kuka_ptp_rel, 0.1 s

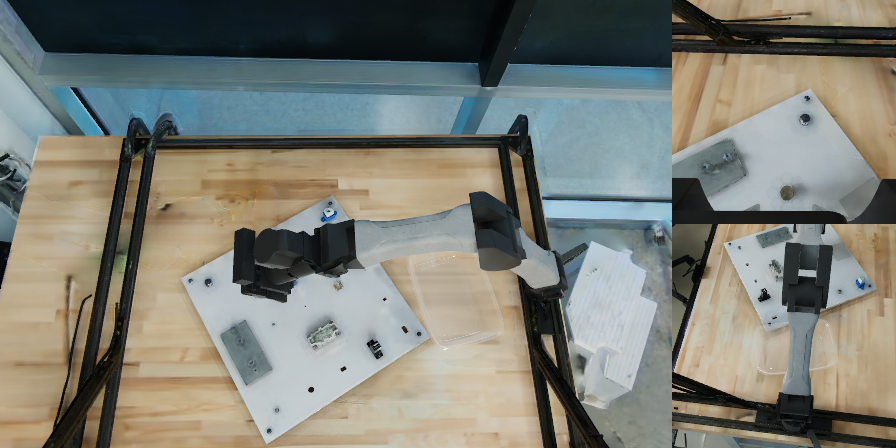R joints 2 129 111 -25 0 0, 585 19 108, 73 2 -68, 3 -100 0, 45. Camera 451 300 1072, -1 -39 -92, -100 0 1

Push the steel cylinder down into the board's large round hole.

END
